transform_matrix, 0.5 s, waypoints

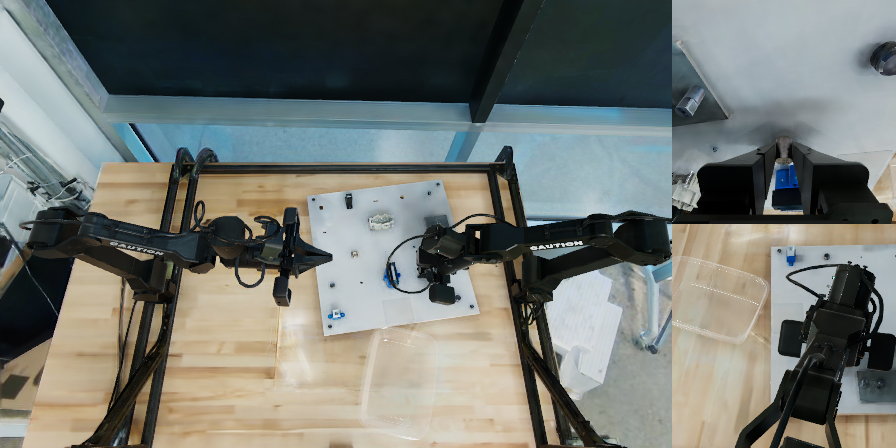R 261 -40 42, 45 -4 -89, 5 100 -1, 16. Camera 477 305 1038, 0 -43 -90, -100 0 0
matrix: -0.892 0.053 0.449 0.261 0.042 0.998 -0.035 -0.040 -0.450 -0.013 -0.893 0.042; gripper: 0.016

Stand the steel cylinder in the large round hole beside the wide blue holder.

matrix: -0.892 0.051 0.450 0.261 0.039 0.999 -0.037 -0.038 -0.451 -0.016 -0.892 0.040; gripper: 0.039
